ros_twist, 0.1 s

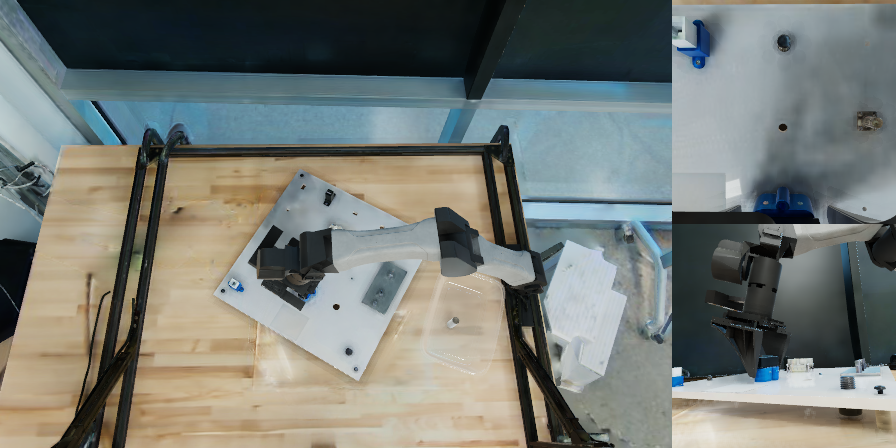R 501 14 50, 25 -16 -96, -51 -86 1, 74. Camera 453 292 1071, -2 -39 -92, -100 1 1

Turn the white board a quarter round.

twist: {linear: {x: 0.000, y: 0.000, z: 0.000}, angular: {x: 0.00, y: 0.00, z: 0.00}}
gripper: {position: 0.072}
